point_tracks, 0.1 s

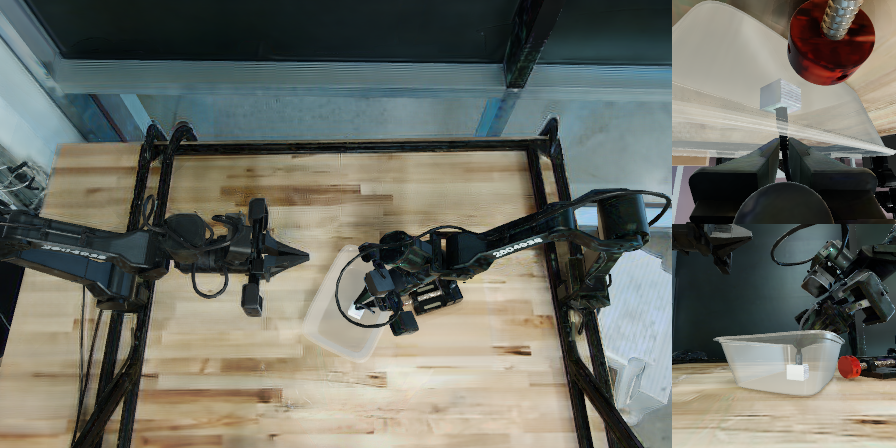R 49 159 1007, -70 51 49, 35 85 -39, 8. Camera 1043, -2 -41 -91
0: (407.5, 276.5, 0.947)
1: (358.1, 298.1, 1.012)
2: (363.2, 310.8, 1.001)

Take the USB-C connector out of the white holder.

0: (408.4, 273.6, 0.930)
1: (358.9, 297.5, 0.993)
2: (362.6, 306.9, 0.985)
